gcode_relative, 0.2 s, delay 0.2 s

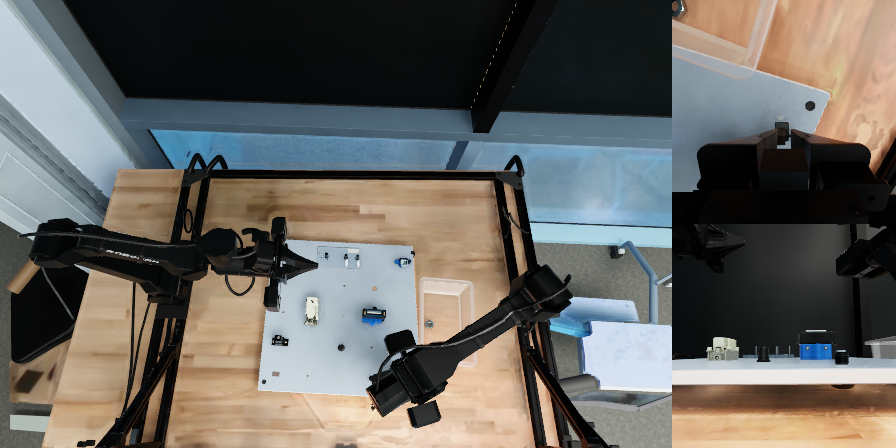R 328 206 78, -1 -1 -100, -29 96 -1, 11. Camera 485 293 1079, 1 -42 -91, -100 -2 0

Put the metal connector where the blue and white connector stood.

G91 G1 X1.4 Y0.0 Z-5.4 A0.1 B0.1 C0.8 S0.0
